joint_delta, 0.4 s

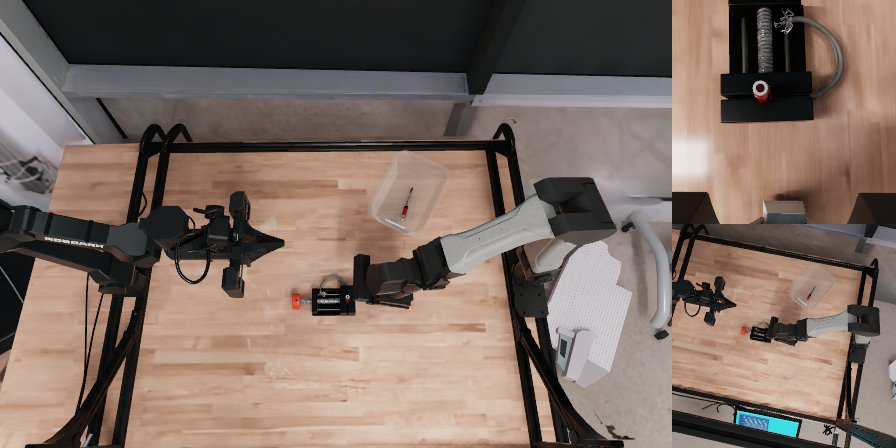R joints 11 97 52 -22 6 12, 317 49 26, 40 -4 -92, -4 -100 2, 27. Camera 450 315 1068, -1 -40 -92, -100 1 0

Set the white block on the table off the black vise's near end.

R501507482545489477473
